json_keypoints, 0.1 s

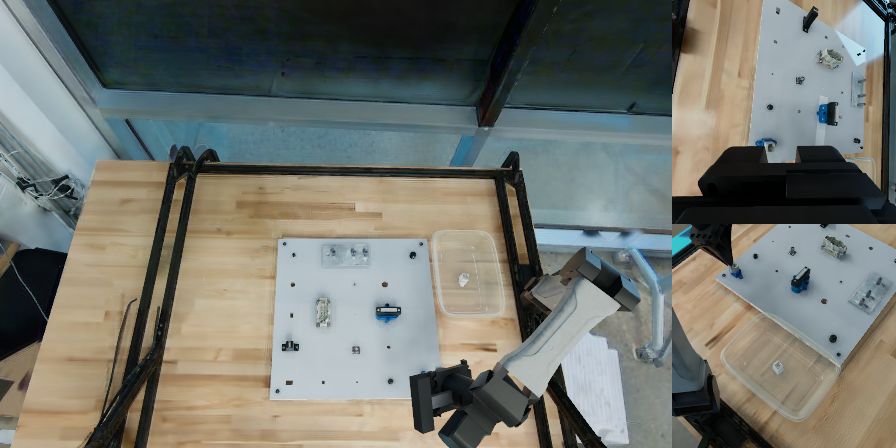R 261 181 103, 40 -32 -86, 11 -91 39, 7. Camera 499 298 1039, -1 -44 -90, -100 -1 2
{"arm": {"points": [212.8, 219.2, 205.5, 259.4, 193.0, 97.2, 262.5, 168.6, 107.8]}}

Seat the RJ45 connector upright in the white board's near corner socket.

{"arm": {"points": [219.5, 227.9, 210.0, 273.9, 205.2, 105.0, 275.7, 186.5, 111.9]}}
